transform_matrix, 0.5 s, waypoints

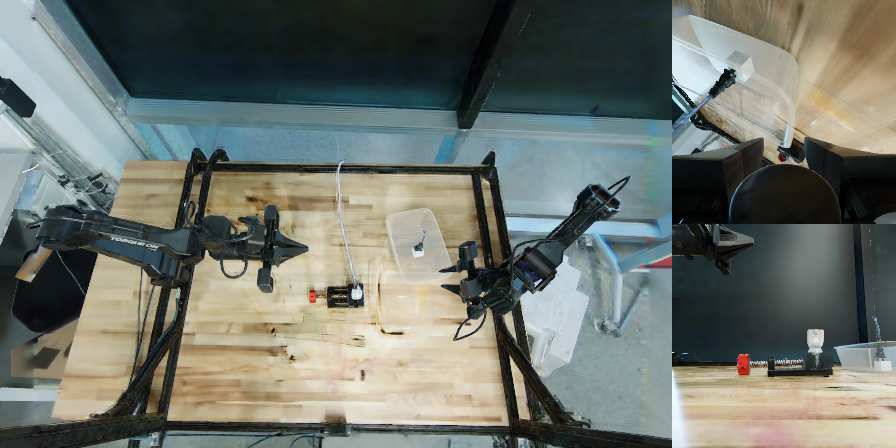R 184 13 87, 74 -21 -64, -19 85 -49, 36. Camera 470 289 1036, 0 -41 -91, -100 -2 1
matrix: -0.648 -0.187 0.738 0.184 -0.484 0.850 -0.209 0.013 -0.588 -0.493 -0.642 0.087; gripper: 0.036

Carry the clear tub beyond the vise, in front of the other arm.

matrix: -0.650 -0.191 0.735 0.215 -0.489 0.846 -0.213 0.004 -0.581 -0.498 -0.644 0.055
